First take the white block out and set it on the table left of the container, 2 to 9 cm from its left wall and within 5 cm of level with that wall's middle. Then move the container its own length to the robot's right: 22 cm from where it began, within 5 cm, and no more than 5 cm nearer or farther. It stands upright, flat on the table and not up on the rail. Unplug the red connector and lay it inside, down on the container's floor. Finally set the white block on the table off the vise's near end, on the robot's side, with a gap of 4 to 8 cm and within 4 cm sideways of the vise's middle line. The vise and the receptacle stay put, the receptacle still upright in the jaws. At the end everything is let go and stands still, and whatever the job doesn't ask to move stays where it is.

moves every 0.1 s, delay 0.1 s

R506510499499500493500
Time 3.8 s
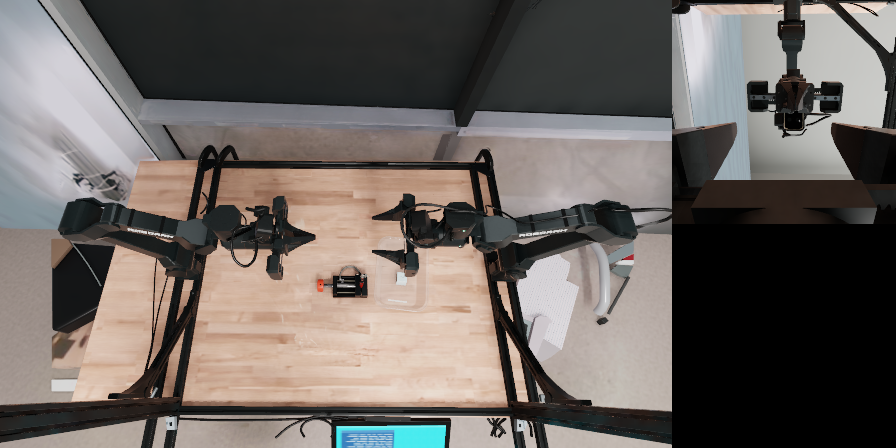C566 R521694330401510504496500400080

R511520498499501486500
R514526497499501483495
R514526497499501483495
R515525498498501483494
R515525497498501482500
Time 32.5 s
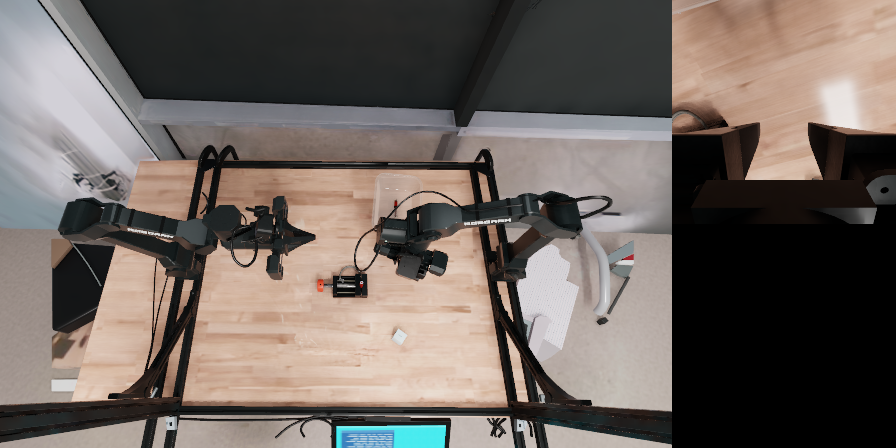C566 R547742325490599487593504464041

R500501468492506503500
R500502469492505503500
R500502470492505503505
R500501469491506503505
R500502468491506503505
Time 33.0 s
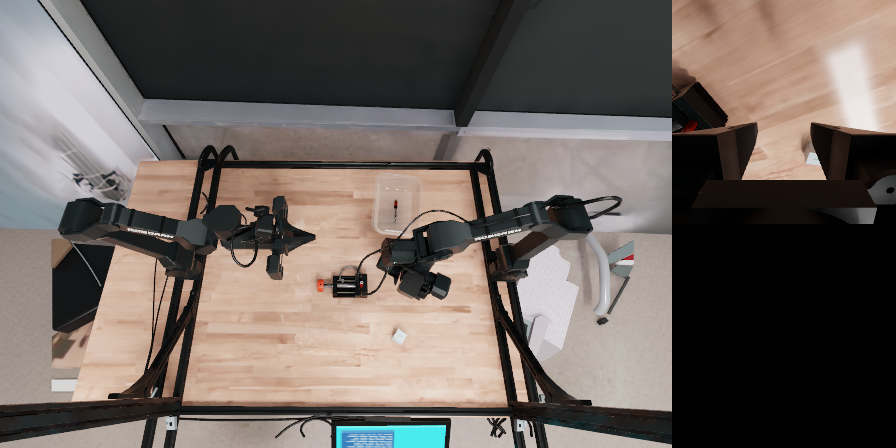C566 R547743310483595476589504454046

R499501468492505503500
R499501482495503502500
R500501484495503501500
R500501483495503502500
R500501480495503502500
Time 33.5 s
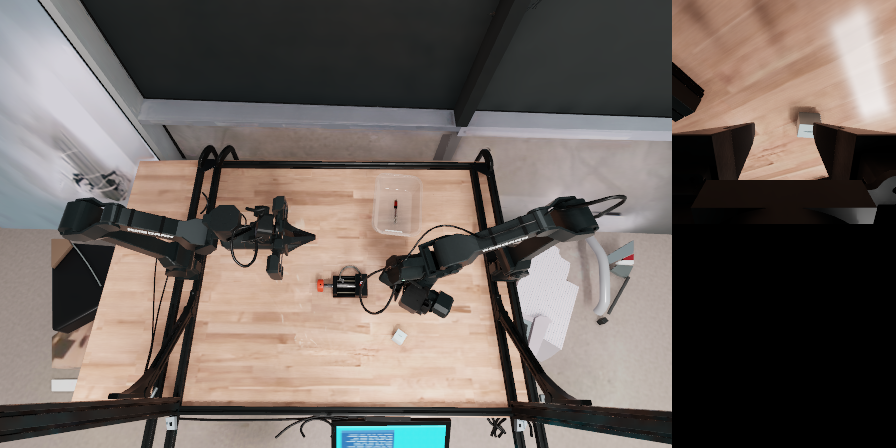C566 R546744298477592467585502447049

R500500489497502501500
R501500491498502501505
R500500491498502501505
R500501490497501500500
R500500493498501501500
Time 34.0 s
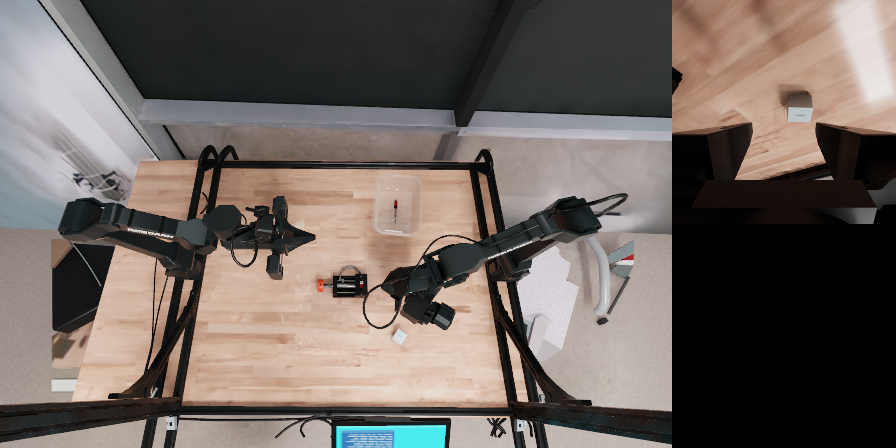C566 R546744292474589464582501443053

R501501493498501501500
R501501493
R500500493498501500500
R499500494
R500501497
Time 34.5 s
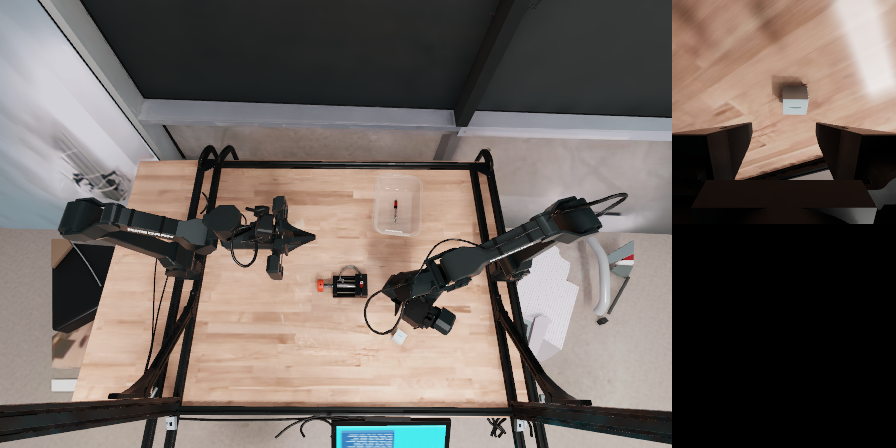C566 R546744289472588462582501442053

hold
hold
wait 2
R498507492505501496500
R495515486510501492500
R494519482513500491500
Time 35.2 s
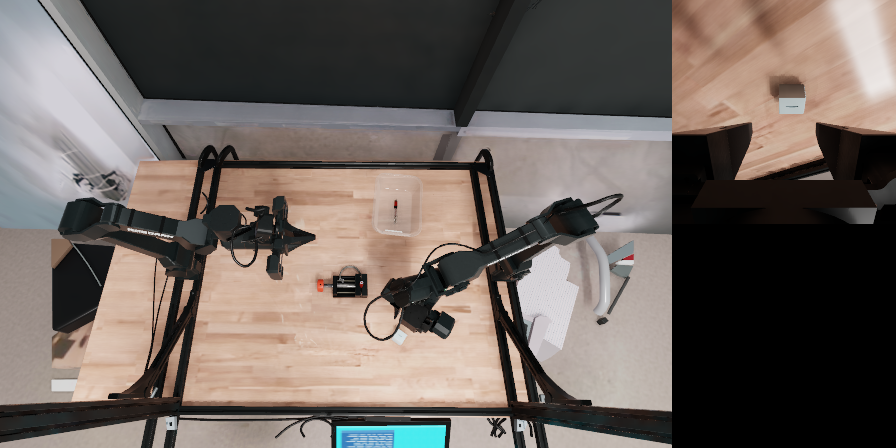C566 R546746286475590465581500442053

R494521484513500491500
R496522489508501494500
R497523495503501497500
R499521499501500499494
R499516500501500500494
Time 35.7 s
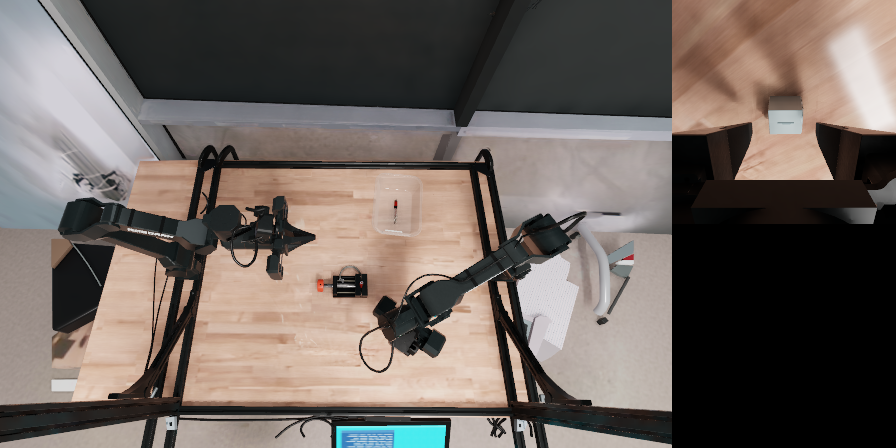C566 R544757281485596479581500441053

R500509500500500500460
R500503500500500500460
R500500500500500500464
R500500500500500500472
R500500500500500500472
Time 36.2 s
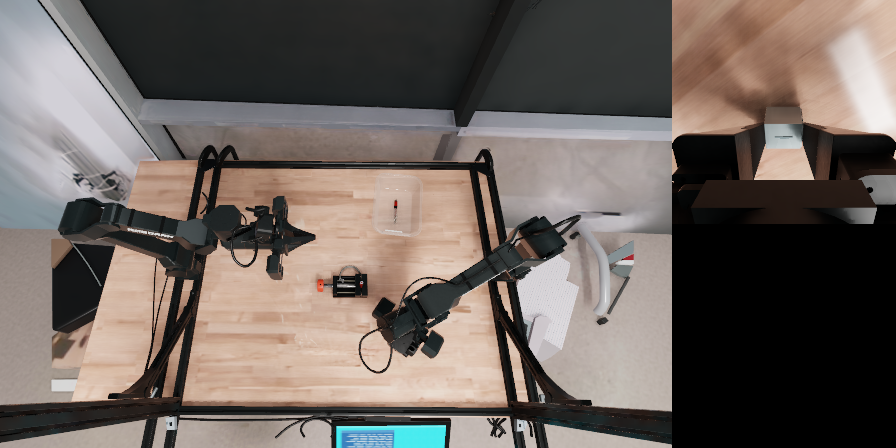C566 R544760281485597479581500441029

R500500500500500500472
R500491505
R499482512
R498477521
R498477528
R498486519
